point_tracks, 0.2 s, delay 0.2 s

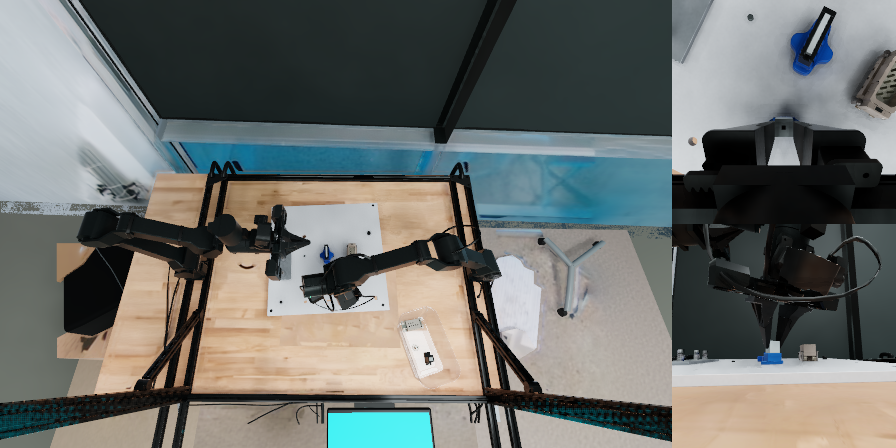R -16 170 999, -17 13 98, 87 -44 21, 16. Camera 1044, 0 -42 -91
0: (337.6, 279.7, 0.881)
1: (325.8, 280.7, 0.995)
2: (335.9, 275.3, 1.003)

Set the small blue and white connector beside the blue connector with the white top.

0: (338.0, 279.9, 0.883)
1: (323.8, 282.0, 0.995)
2: (337.9, 274.4, 1.006)
